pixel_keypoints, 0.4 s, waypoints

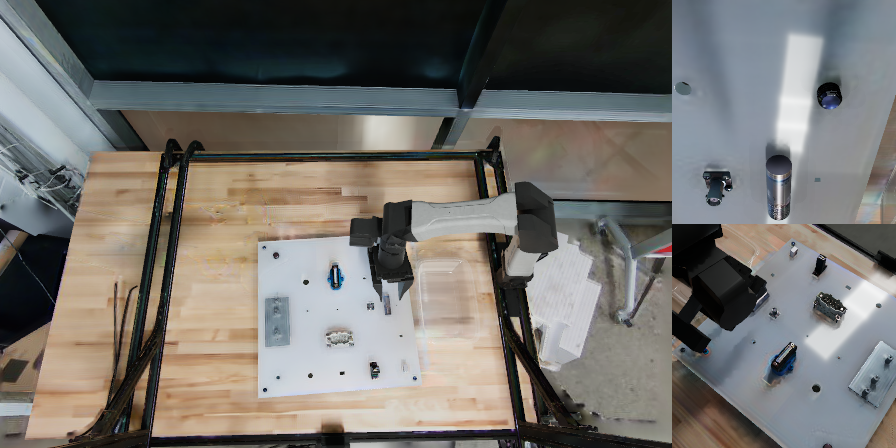R 128 170 969, 1 66 75, 100 -7 4, 42. Camera 1065, 2 -37 -93

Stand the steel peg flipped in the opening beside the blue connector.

R555568553537611548565609548
